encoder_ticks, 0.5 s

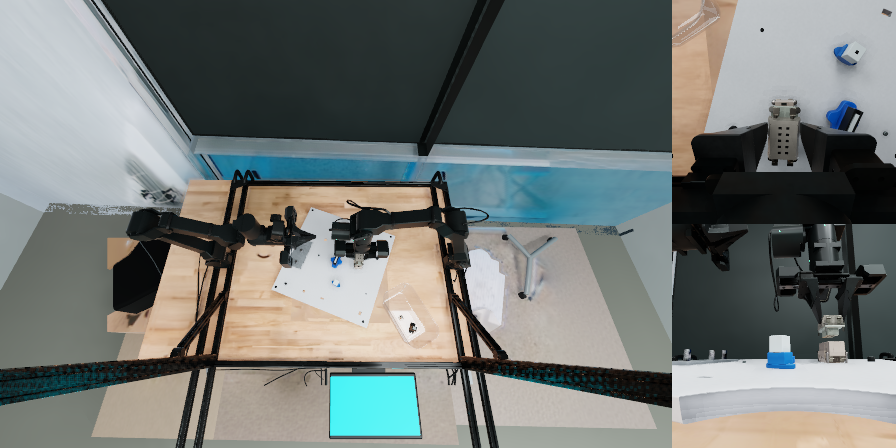R joints -2 115 97 -72 -10 89, 381 19 108, 0 17 -99, 100 -1 0, 33. Camera 467 311 1029, 0 -42 -91, -100 -2 0
2025,3357,3146,1228,1934,3055,33

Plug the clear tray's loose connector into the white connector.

2027,3363,3141,1238,1934,3025,0
